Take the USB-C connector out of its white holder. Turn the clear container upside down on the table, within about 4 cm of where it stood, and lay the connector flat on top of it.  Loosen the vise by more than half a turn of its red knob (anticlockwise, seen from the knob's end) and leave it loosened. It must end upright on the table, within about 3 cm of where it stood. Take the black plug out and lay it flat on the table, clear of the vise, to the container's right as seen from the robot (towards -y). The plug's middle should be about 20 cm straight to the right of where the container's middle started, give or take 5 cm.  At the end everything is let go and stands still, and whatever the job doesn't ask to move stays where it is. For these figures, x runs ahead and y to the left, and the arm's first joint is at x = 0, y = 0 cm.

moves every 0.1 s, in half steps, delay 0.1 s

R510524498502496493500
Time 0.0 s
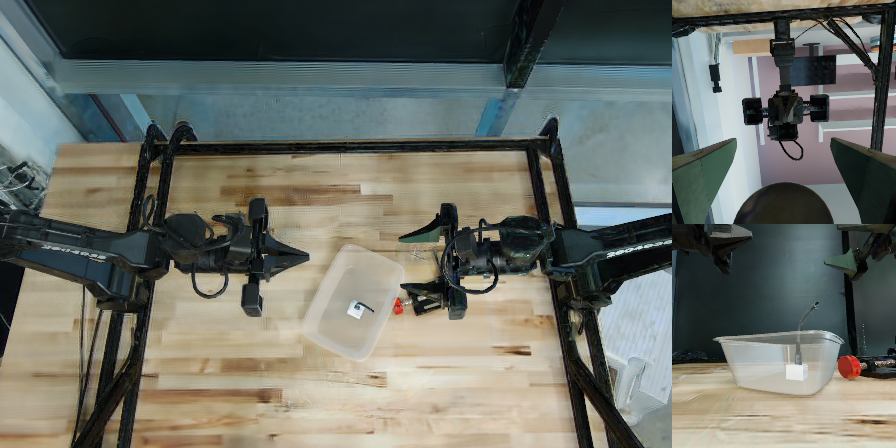C566 R523703321401517500499492400080

R522544496504490488500
R522566496507484478485
R517572494509480473485
R504574494511478468474
R495576493512476465482
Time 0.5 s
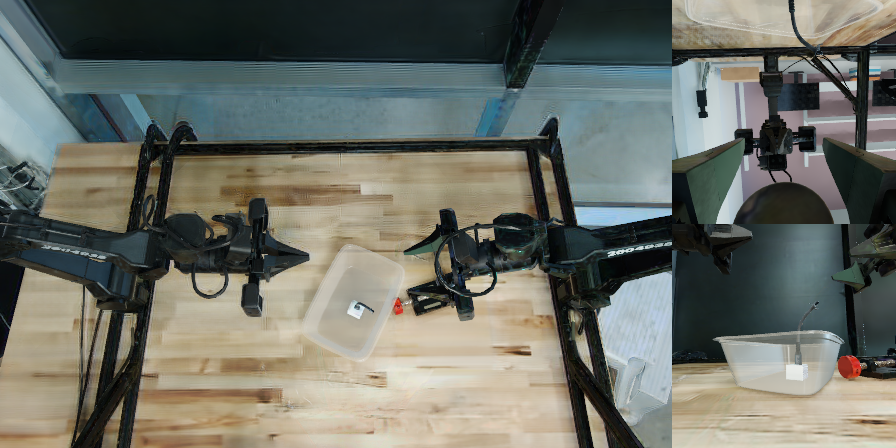C566 R527718320407535488511495401059

R483572494512476465474
R473572495512476463483
R457576493511476466489
R446578493509478469500
R445564495507484478500
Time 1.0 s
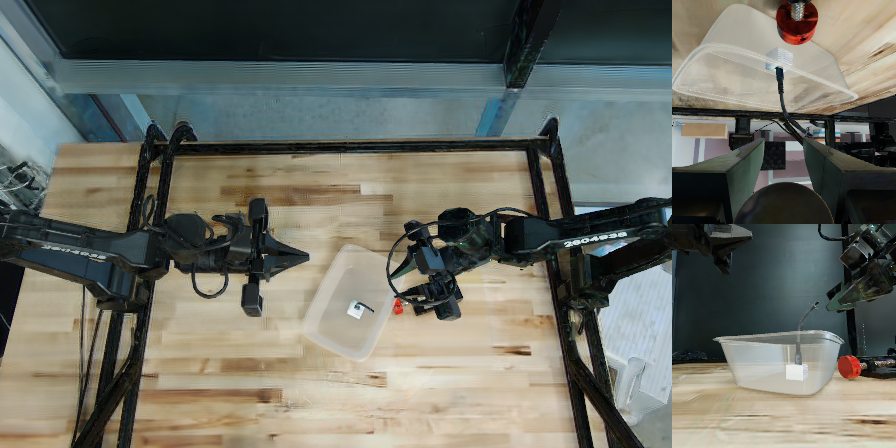C566 R519736319425562475530498405033

R451548495504490483500
R473526497503494492500
R491508499
hold
hold
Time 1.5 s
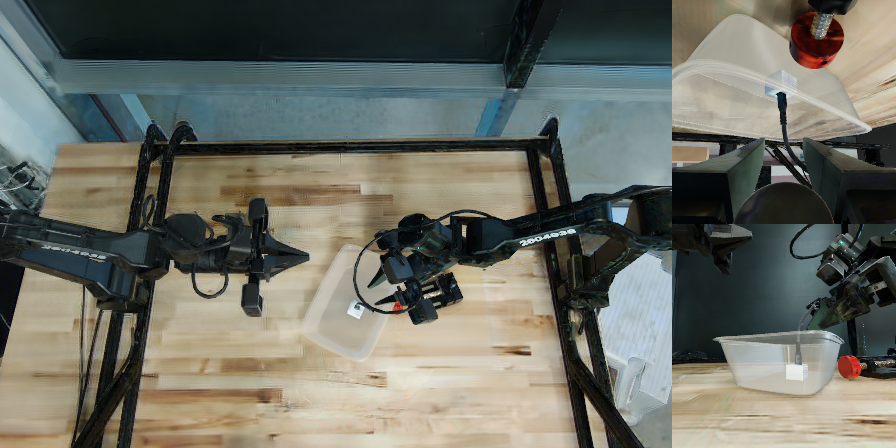C566 R513743318431567473535498406033

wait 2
R490510495
R479520491500502500500
R470524490
R469522491
R472522487
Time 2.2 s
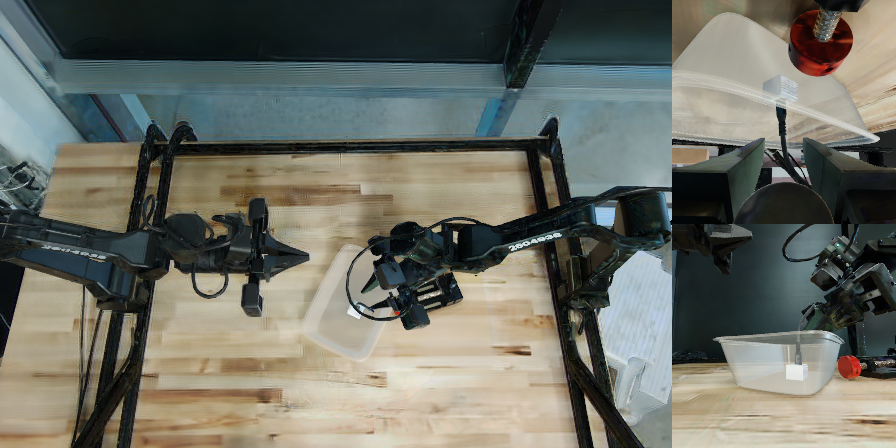C566 R509747316431568473535498406033

R473520491
R483512494498502501468
R493504498498502501468
R500500500500500500481
R502502499500500500493
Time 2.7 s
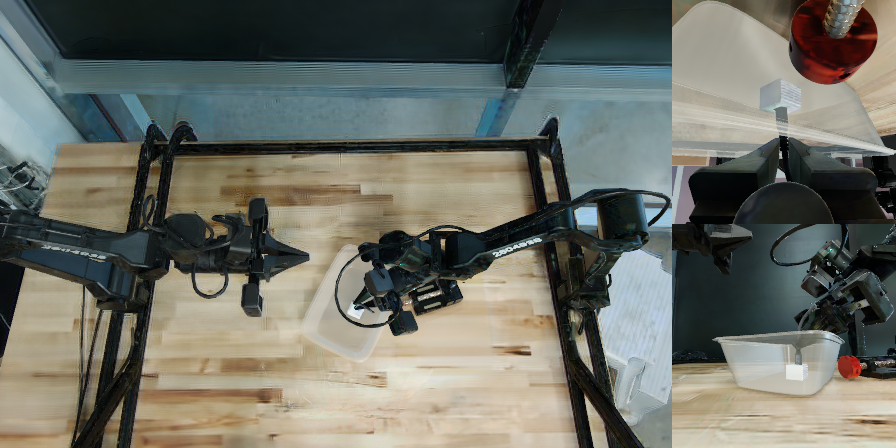C566 R505750315431567474534498406008

R502500499500500500493
R502500499500500500493
hold
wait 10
R500482500
R499462498
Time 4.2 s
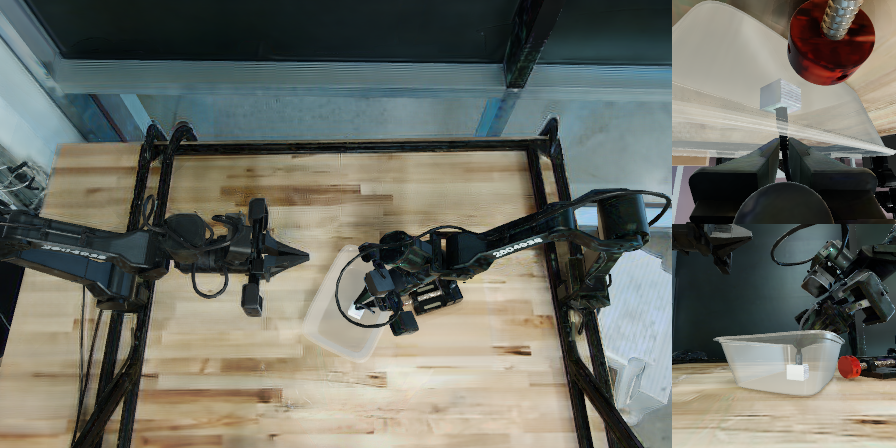C566 R505750315431567474534498406008

R499454498496506495493
R502462499490510491493
R506468511478524483493
R510472515470536477493
R517476534460552468493
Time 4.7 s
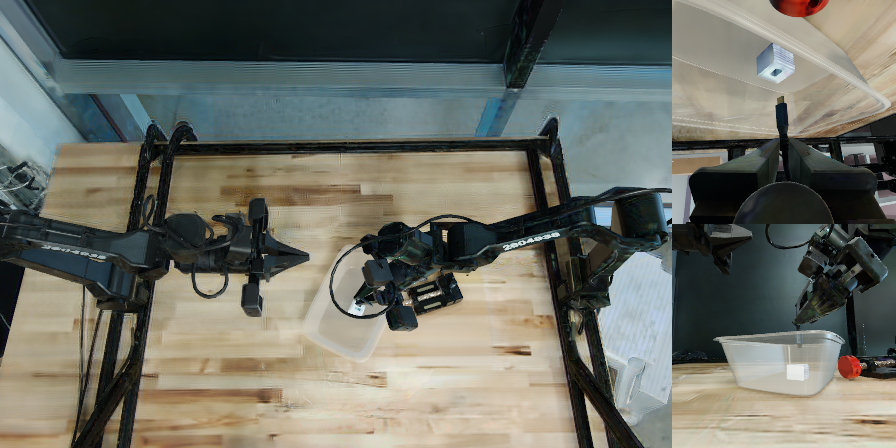C566 R506739316434571476518483403008

R520480546453558462493
R525484559448566458493
R528492562446570454493
R531502565444572453493
R532504567444572455493
